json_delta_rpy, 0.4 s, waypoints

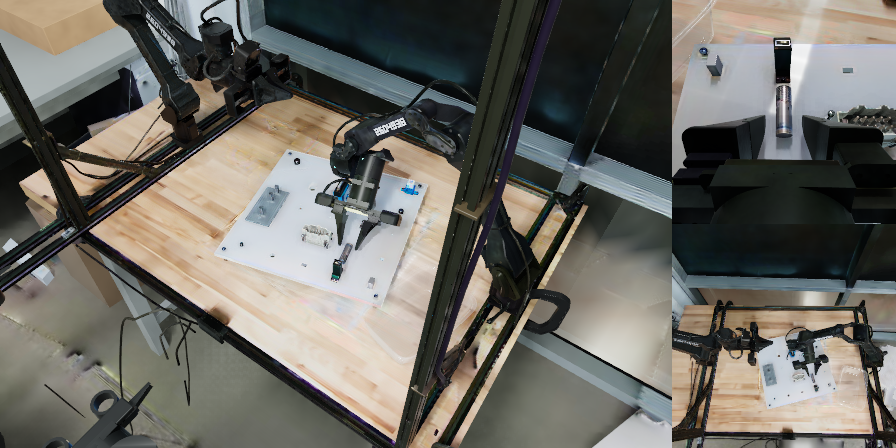R 335 76 55, -18 72 -67, 97 25 0, 33. Camera -58 674 903, 39 -55 -74, -81 -58 0

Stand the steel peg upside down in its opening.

{"arm": {"position": {"x": 0.8, "y": 2.0, "z": -14.0}, "rotation": {"roll": -0.1, "pitch": -0.4, "yaw": 1.7}, "grip": 0.43}}
